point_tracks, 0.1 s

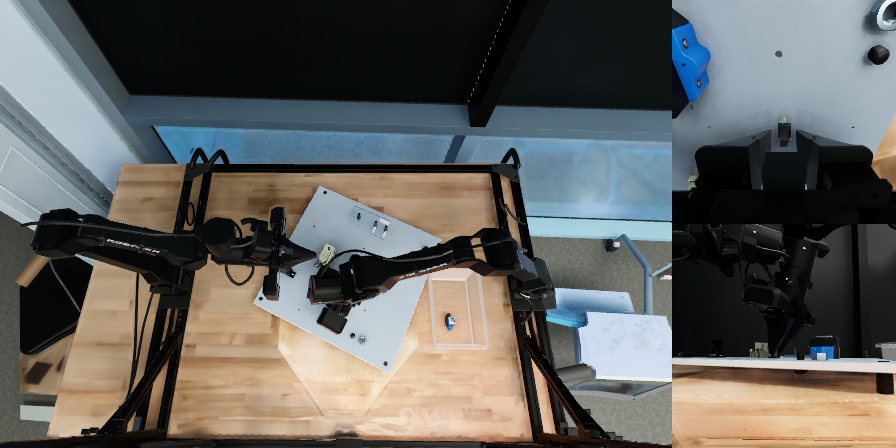R 8 183 1023, -24 29 93, -46 81 -37, 22. Camera 1056, -1 -42 -91
0: (352.5, 290.7, 0.912)
1: (343.2, 289.9, 1.031)
2: (335.5, 304.7, 1.015)

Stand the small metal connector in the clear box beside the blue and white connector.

0: (352.4, 291.0, 0.911)
1: (341.1, 294.0, 1.026)
2: (337.5, 301.0, 1.019)
